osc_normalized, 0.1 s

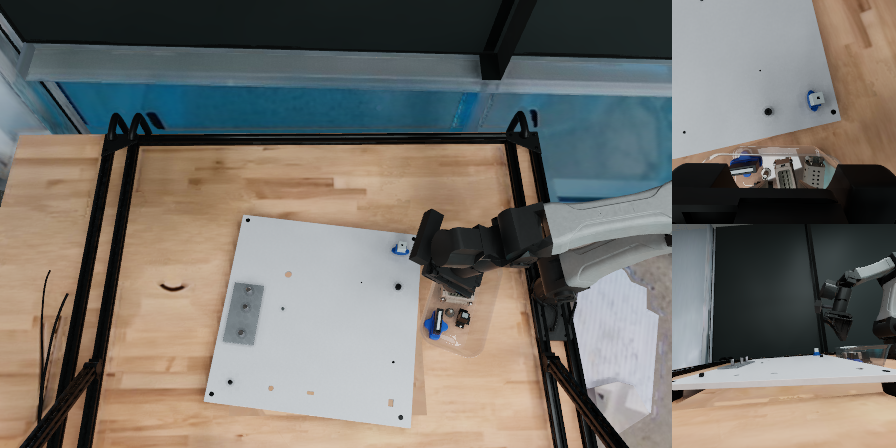R 212 3 101, 35 -14 -93, -35 -94 1, 36. Camera 450 313 1056, -2 -41 -91, -100 1 2

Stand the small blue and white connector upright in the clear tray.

[0.028, -0.047, 0.001, 0.001, -0.007, 0.014, 0.01]
